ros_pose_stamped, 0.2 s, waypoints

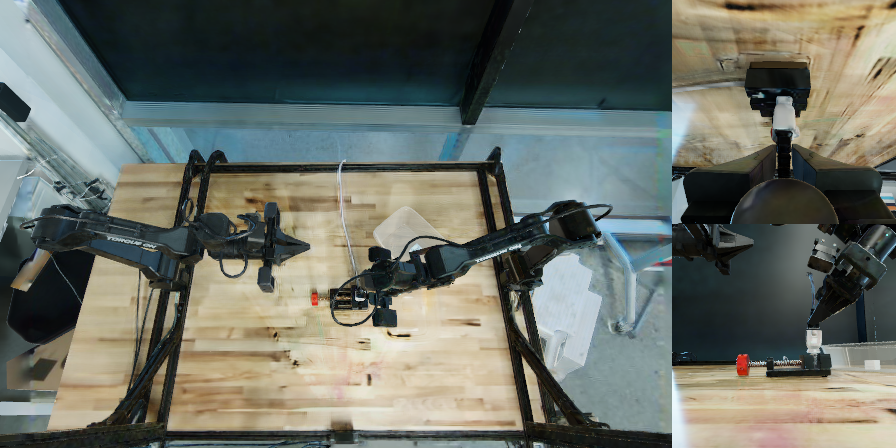R 414 57 94, 64 1 -77, -3 100 -2, 13. Camera 468 305 1019, 1 -43 -90, -100 -1 -1
pose: {position: {x: 0.4138, y: 0.0570, z: 0.0944}, orientation: {x: -0.017, y: 0.940, z: -0.003, w: 0.341}}
gripper: {position: 0.0134}

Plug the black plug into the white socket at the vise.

pose: {position: {x: 0.4129, y: 0.0570, z: 0.0936}, orientation: {x: -0.017, y: 0.940, z: -0.003, w: 0.341}}
gripper: {position: 0.0274}
